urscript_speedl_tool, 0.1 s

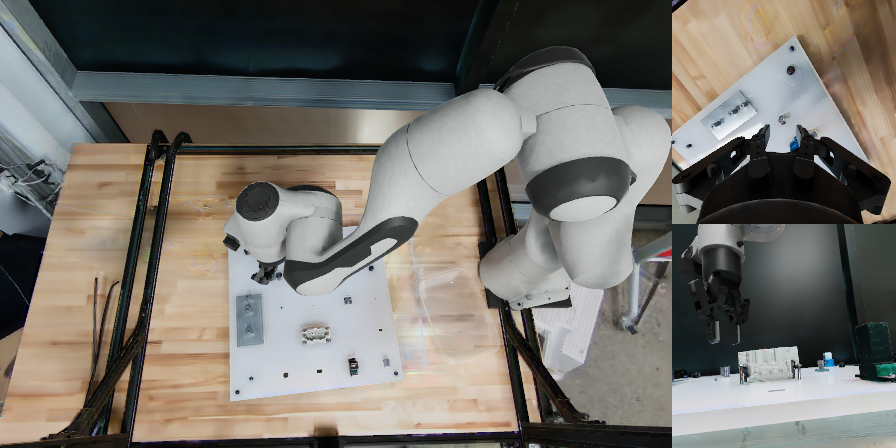R -99 931 304, 0 100 0, 48 0 88, 42. Camera 1041, 3 91 40, 100 -4 0

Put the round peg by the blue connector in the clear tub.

speedl(in_tool([0.000, 0.000, 0.000, 0.00, 0.00, 0.00]), a=5)
rq_move(129)
